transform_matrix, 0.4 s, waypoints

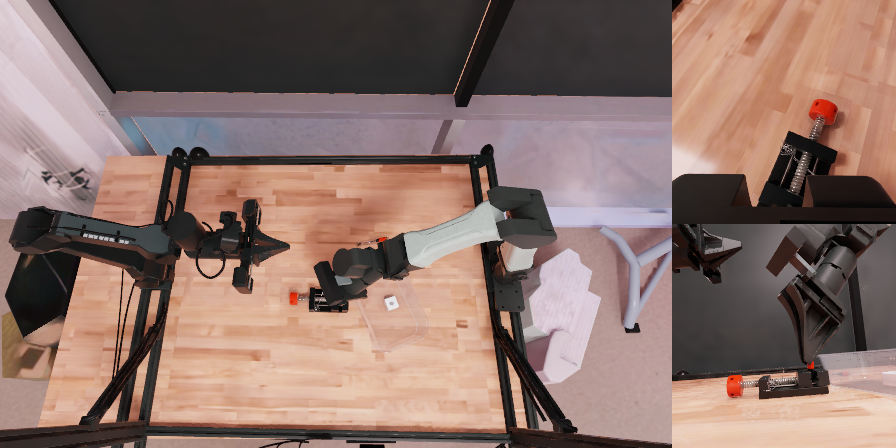R 426 75 55, 60 24 -77, 37 -93 -1, 8. Camera 443 323 1084, 0 -40 -92, -100 -1 1
matrix: 0.714 0.368 0.595 0.426 0.277 -0.930 0.243 0.075 0.643 -0.009 -0.766 0.055; gripper: 0.008

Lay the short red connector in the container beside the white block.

matrix: 0.721 0.367 0.588 0.420 0.277 -0.930 0.240 0.071 0.635 -0.010 -0.772 0.104; gripper: 0.000
